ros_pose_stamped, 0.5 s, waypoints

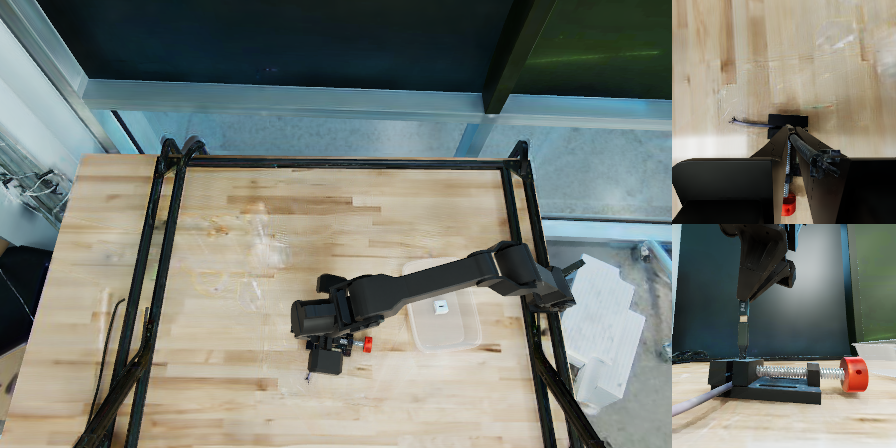R 511 97 113, 39 -3 -92, -7 -100 0, 5. Camera 474 298 1056, 0 -42 -91, -100 -1 1
pose: {position: {x: 0.5113, y: 0.0967, z: 0.1126}, orientation: {x: 0.979, y: -0.037, z: 0.198, w: 0.006}}
gripper: {position: 0.0045}

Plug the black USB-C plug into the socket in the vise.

pose: {position: {x: 0.5113, y: 0.0967, z: 0.1026}, orientation: {x: 0.980, y: -0.034, z: 0.198, w: 0.003}}
gripper: {position: 0.0000}
